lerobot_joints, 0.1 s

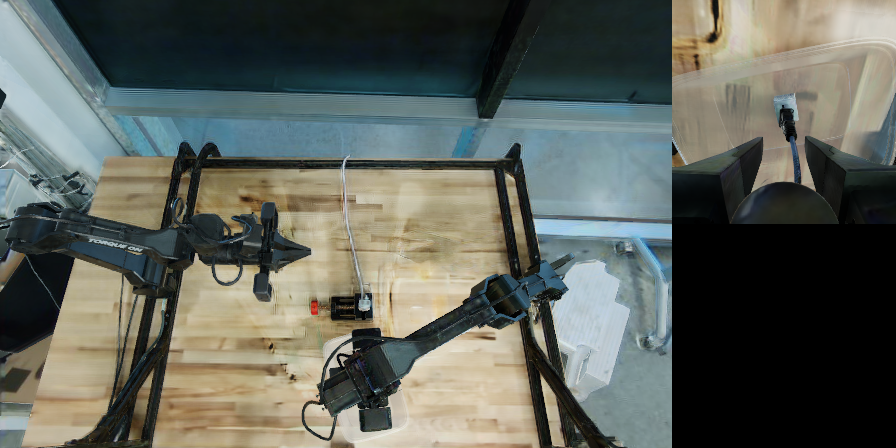R joints 28 137 129 -81 0 23, 411 223 89, 2 1 -100, -9 100 0, 35. Camera 474 301 1034, 1 -42 -91, -100 -2 -1
{"j1.pos": 28.4, "j2.pos": 137.4, "j3.pos": 129.0, "j4.pos": -80.7, "j5.pos": 0.2, "j6.pos": 23.0, "grip.pos": 44}

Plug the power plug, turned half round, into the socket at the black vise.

{"j1.pos": 28.2, "j2.pos": 139.1, "j3.pos": 129.9, "j4.pos": -81.1, "j5.pos": -0.3, "j6.pos": 25.9, "grip.pos": 46}
